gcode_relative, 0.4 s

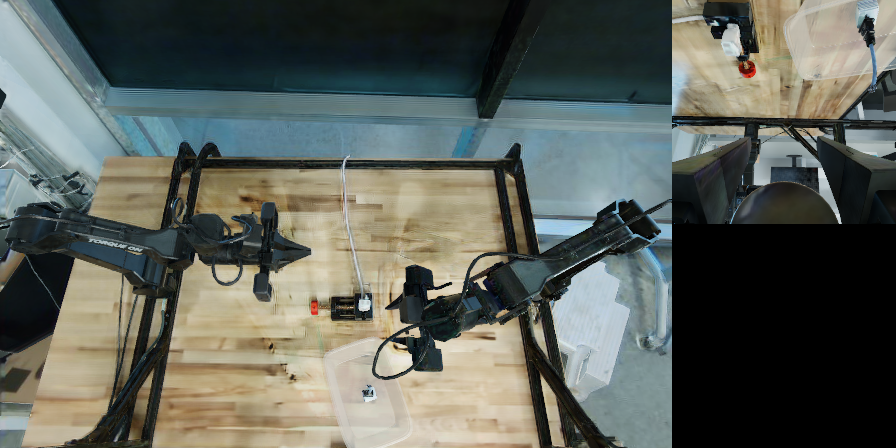R 372 128 214, 70 1 -71, -3 100 -1, 56. Camera 474 301 1034, 1 -42 -91, -100 -2 -1

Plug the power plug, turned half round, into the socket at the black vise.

G91 G1 X-1.7 Y48.3 Z-23.0 A-0.3 B15.8 C0.9 S43.6
